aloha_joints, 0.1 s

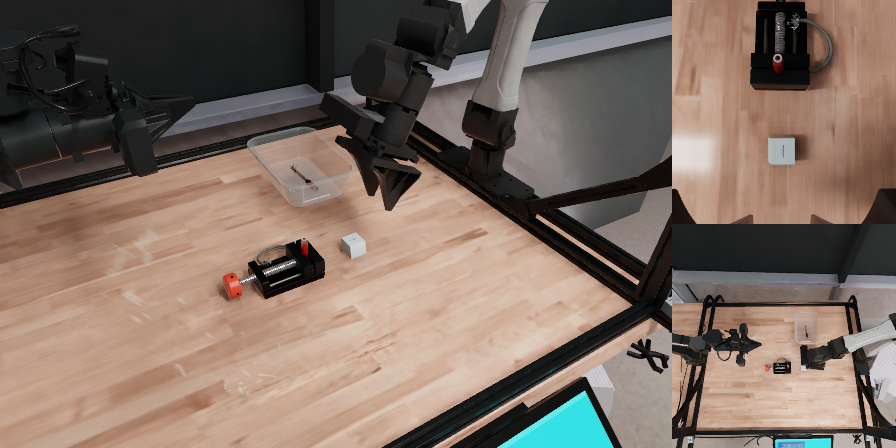R joints 12 80 51 -36 5 10, 275 53 88, 43 1 -90, 1 -100 0, 45. Camera 694 614 541, -41 -69 -59, -86 50 1
[0.211, 1.399, 0.894, -0.635, 0.083, 0.181, 0.60]

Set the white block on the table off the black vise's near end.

done
